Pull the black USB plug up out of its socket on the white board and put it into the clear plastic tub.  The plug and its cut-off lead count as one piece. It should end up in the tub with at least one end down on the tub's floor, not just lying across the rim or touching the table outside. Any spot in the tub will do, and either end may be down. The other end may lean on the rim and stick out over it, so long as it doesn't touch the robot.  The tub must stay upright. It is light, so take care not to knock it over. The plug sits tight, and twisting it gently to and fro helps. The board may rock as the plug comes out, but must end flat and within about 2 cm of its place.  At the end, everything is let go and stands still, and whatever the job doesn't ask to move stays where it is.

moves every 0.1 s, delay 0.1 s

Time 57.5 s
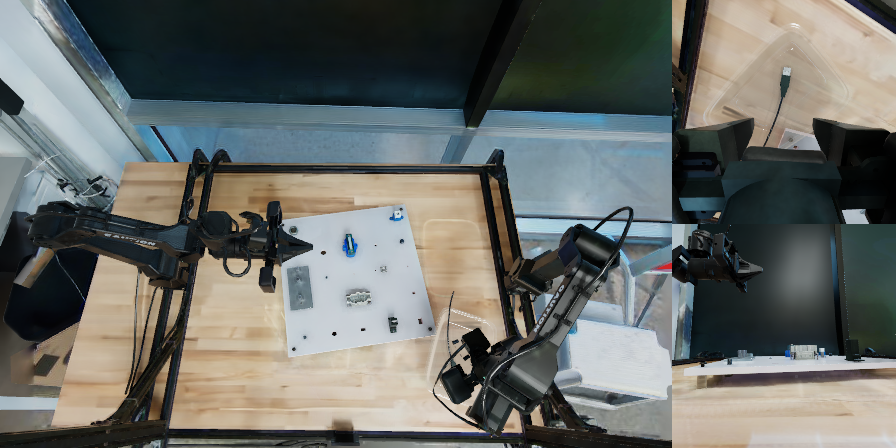C565 R576728267496599516409503459063

hold
hold
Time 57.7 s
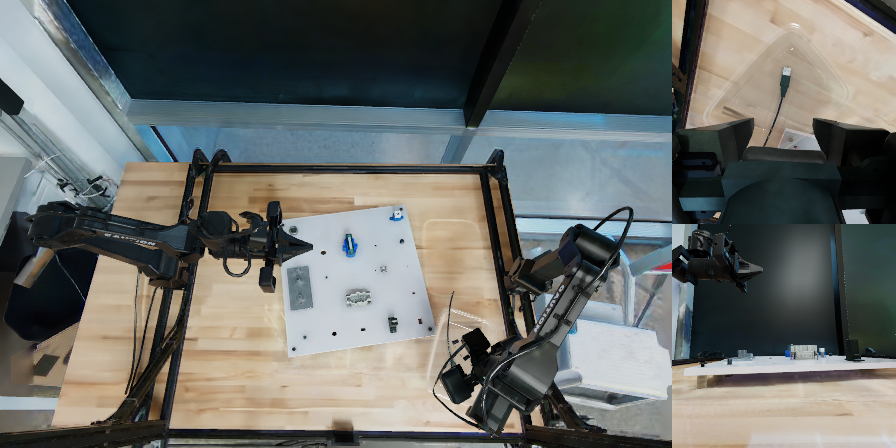C565 R576728267496599516409503459063

done
